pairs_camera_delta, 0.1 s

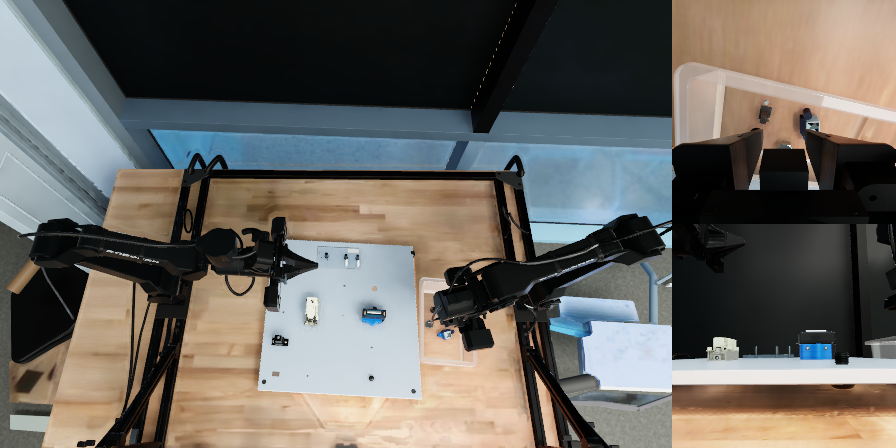R 293 219 1011, -8 44 89, 15 89 -43, 36. Camera 1079, 0 -42 -91

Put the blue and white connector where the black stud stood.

position x=+4 y=+2 z=-2 rotation rx=-0.5 ry=-1.1 rz=-1.2 grip=+1
